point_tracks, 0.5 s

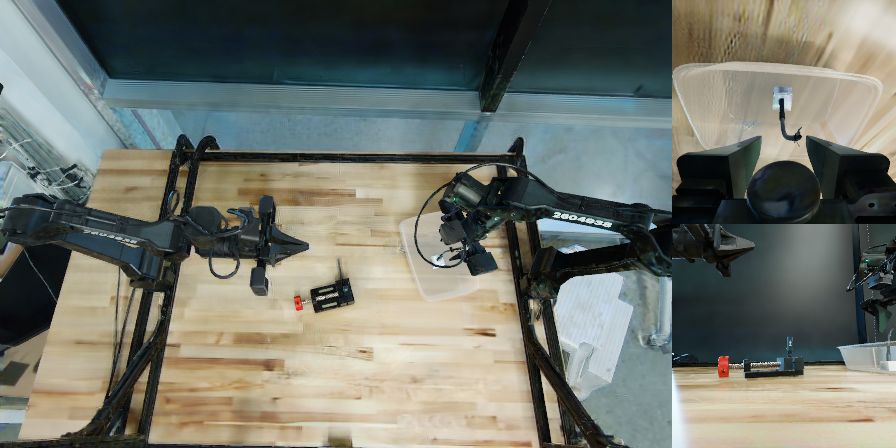R 264 57 989, -33 49 81, 31 87 -40, 46. Camera 1029, -1 -42 -91
0: (480.9, 223.2, 0.892)
1: (443.9, 235.9, 1.002)
2: (455.6, 261.2, 0.976)

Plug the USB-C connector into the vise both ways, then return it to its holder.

0: (477.9, 224.7, 0.898)
1: (443.7, 237.8, 1.010)
2: (455.7, 262.2, 0.984)
